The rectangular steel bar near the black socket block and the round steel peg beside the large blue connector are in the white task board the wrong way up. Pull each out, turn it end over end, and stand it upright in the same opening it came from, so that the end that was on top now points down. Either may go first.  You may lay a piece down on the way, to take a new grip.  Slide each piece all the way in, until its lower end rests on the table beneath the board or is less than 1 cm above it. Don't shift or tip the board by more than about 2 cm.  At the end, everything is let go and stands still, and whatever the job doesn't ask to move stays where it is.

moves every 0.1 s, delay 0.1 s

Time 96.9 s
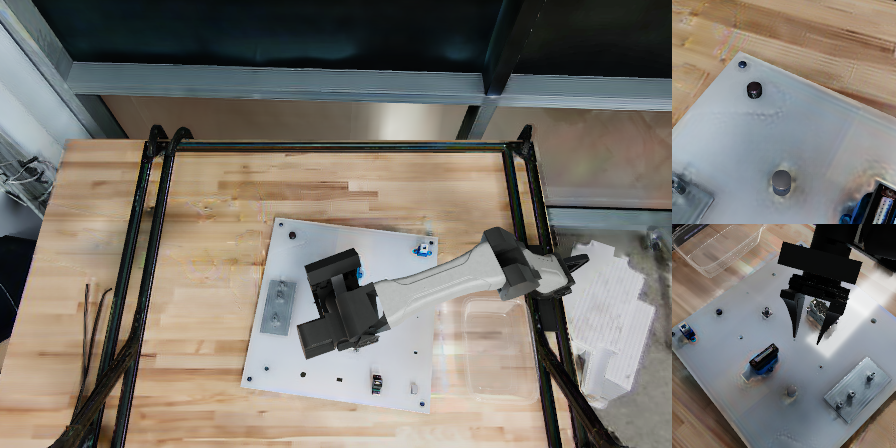C566 R498733318471562573593500537037

R500503500
R500503500
R500503500
R500503500
R500503500
R500503500
R500503500
R500503500
R500503500
R500503500
R500503500
R500503500
R500503500
R500503500
R500503500
R500503500
R500502500
R500502500
R500502500
R500502500
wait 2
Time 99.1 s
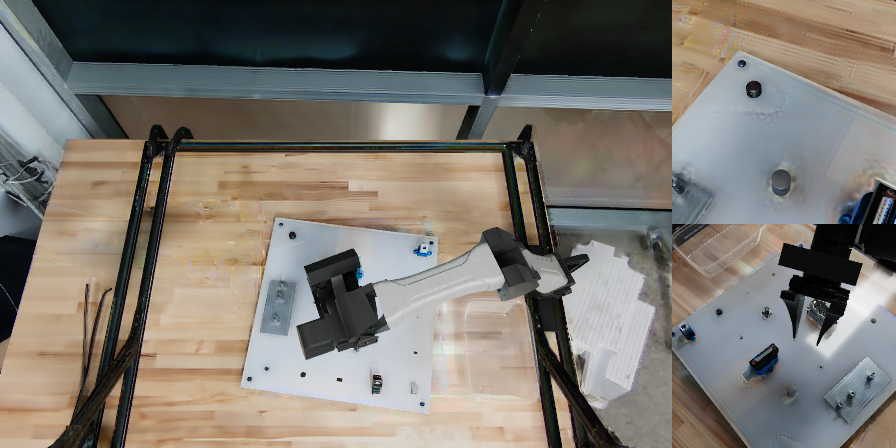C566 R498733318471562573593499537037

done
